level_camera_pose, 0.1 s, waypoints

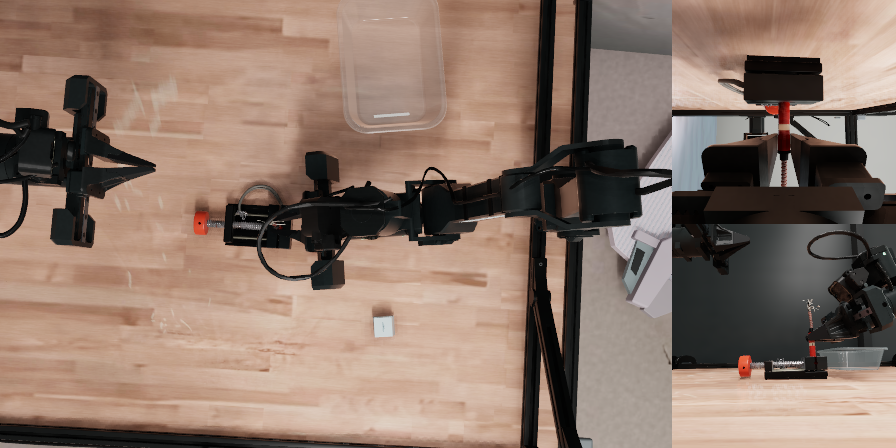R -84 985 72, -92 38 -5, 5 -1 -100, 11. Camera 1054, 0 100 8, 100 0 0
R479746268408538495505499400011

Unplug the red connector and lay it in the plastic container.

R479746270408539495505499400000
